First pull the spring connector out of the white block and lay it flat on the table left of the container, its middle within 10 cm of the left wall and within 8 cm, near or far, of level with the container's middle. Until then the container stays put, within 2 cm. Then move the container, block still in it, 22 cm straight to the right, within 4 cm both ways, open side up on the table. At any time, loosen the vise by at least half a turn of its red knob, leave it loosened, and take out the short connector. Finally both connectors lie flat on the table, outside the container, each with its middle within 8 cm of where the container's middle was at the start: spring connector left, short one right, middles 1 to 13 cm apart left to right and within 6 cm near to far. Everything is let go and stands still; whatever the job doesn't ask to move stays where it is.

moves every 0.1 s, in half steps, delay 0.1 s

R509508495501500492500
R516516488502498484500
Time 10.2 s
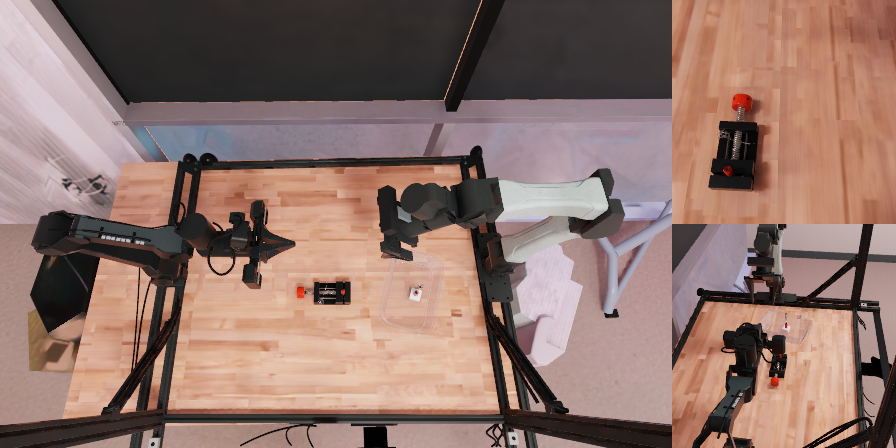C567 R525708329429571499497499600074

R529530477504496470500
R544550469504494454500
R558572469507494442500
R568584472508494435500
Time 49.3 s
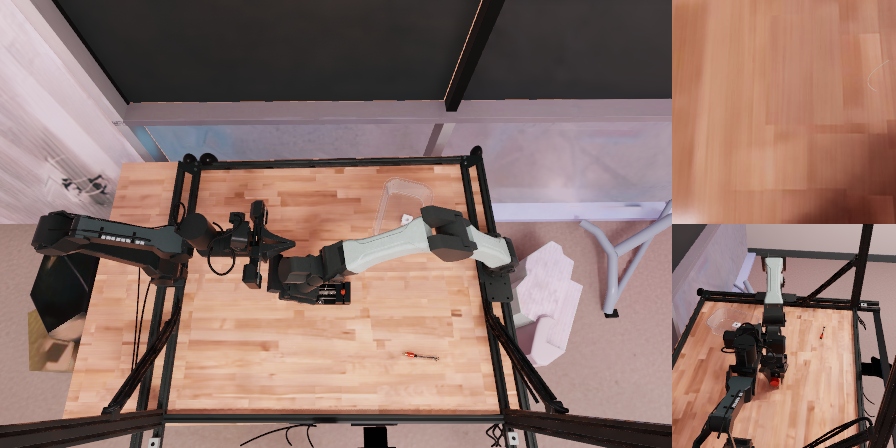C567 R474761309446584492498508600040

R507480525567506498500
R511488526567506494500
R515492524567506494500
R517490522565506494500
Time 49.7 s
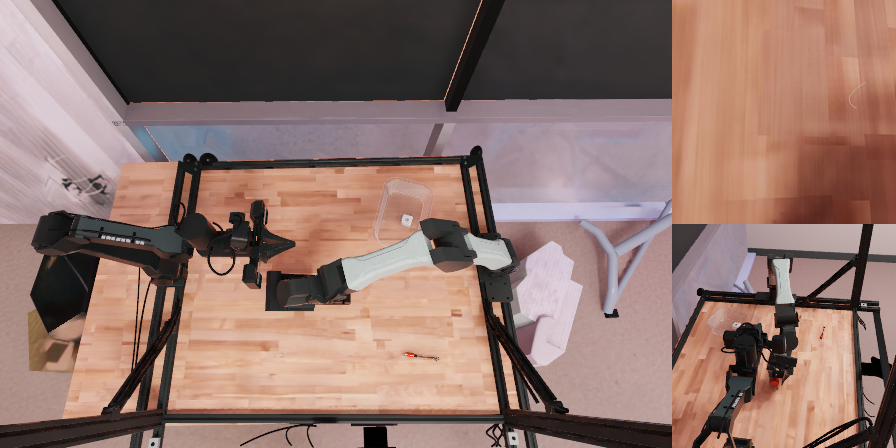C567 R472760310444581518499478598040

R518488520561504494500
R518488516559502493500
R517490510545502492500
R517492506533500492500
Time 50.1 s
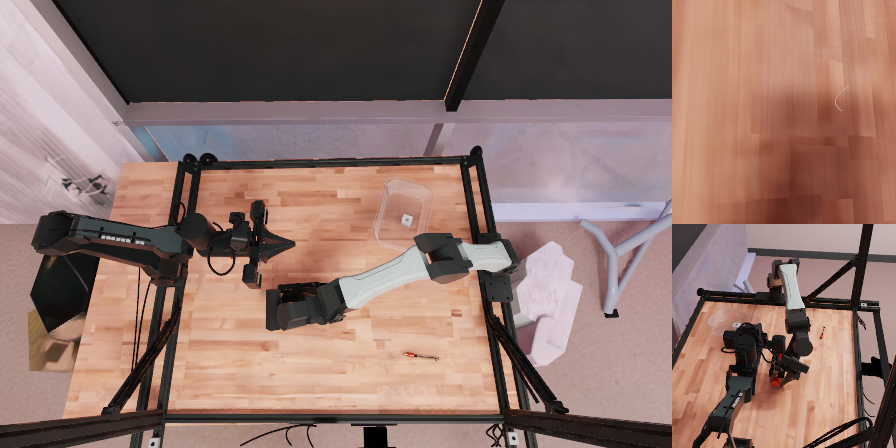C567 R472760310444575535500457590041

R517496506523500491500
R515496506517500490500
R515496506515500490500
R515496506513498490500
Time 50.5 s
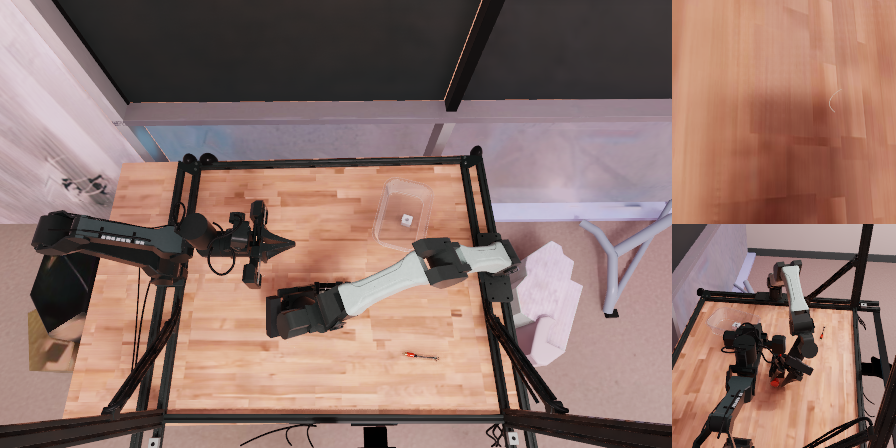C567 R473760310444571542501449586041

R515496506513498492500
R515498508513498492500
R515498508511500491500
R513498508509500493500
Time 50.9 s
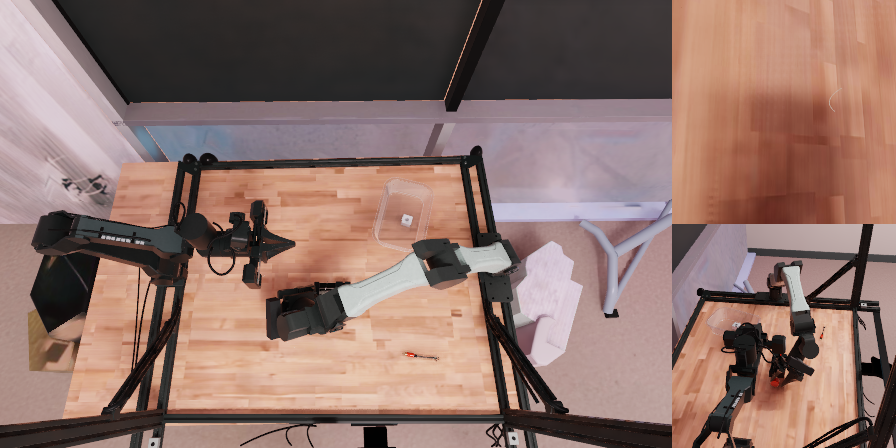C567 R473760310444571543500447585041

R511498507505500495500
R507498507
R503498506
R503498506
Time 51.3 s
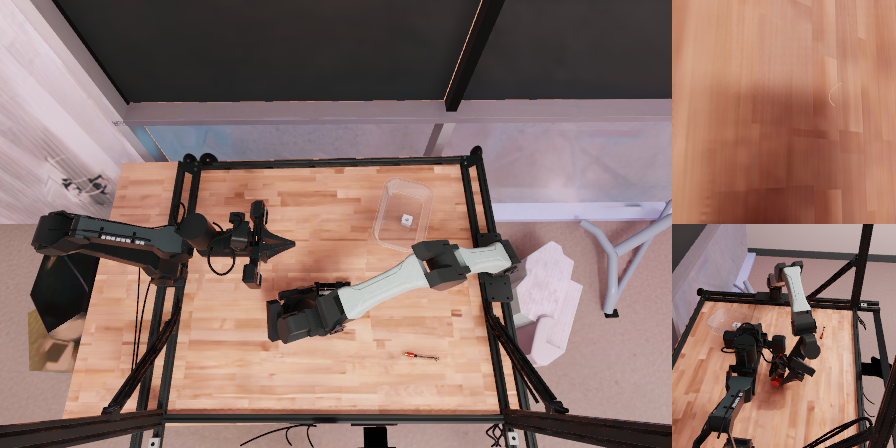C567 R474760310446571545498445583041

R503498504
R503498504
R503498504
R503498504
R504500502
R504500502
R504500502
R504500502
R504500500
R504500500
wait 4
R504500500500500498476
R504500500500500498476
R500500496498500502487
R500500496498500502488
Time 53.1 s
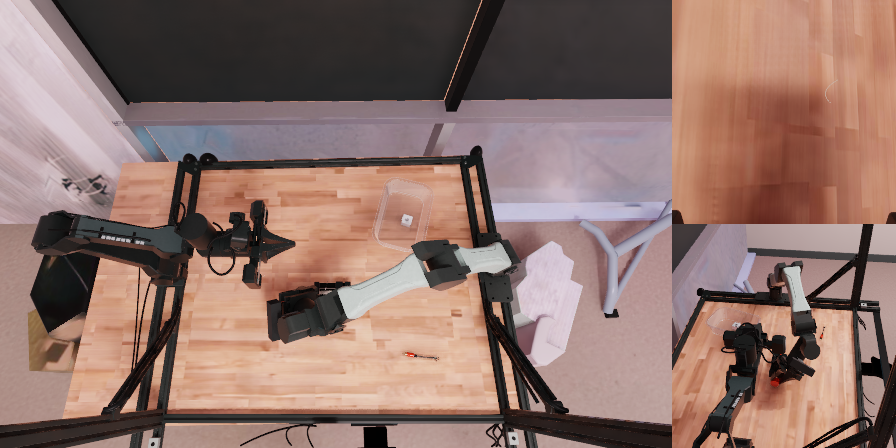C567 R474759311446570547497443582029

R500500496498500502488
R500500498498500500488
R499504492484500500490
R498508484470498498490
R499508478454496496490
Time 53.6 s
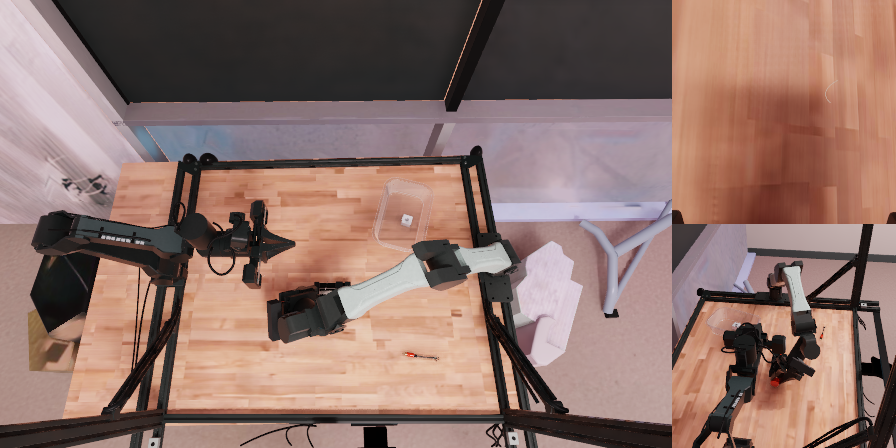C567 R474759311446571546497444583029

R499506476442496497490
R501506476436494496490
R501504474436494498490
R501502474436494498490
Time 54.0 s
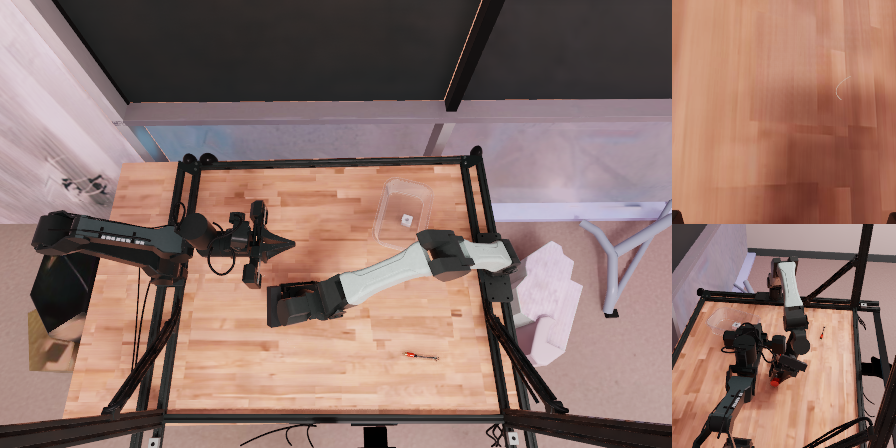C567 R474759310446579530498464593029

R501502474438494496490
R501500474438494496490
R503500474438494496490
R503498474438492498490
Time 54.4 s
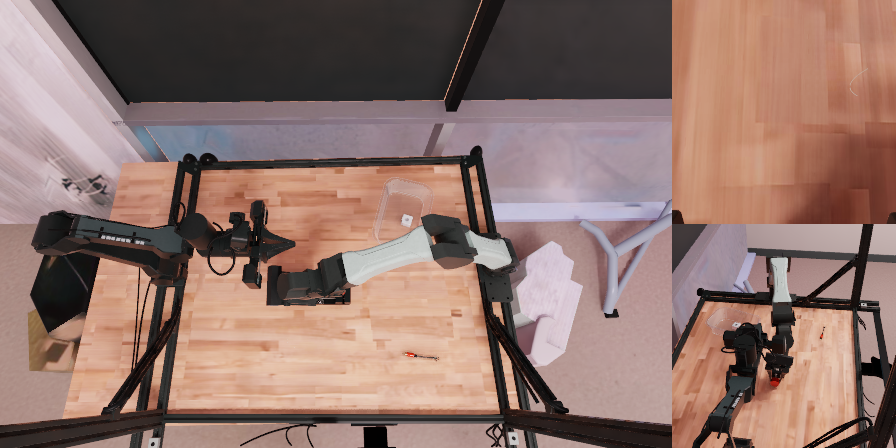C567 R474759310447584507498490599029

R503498474438492498490
R503496474438492496490
R503494476438492496490
R505494476438492496490
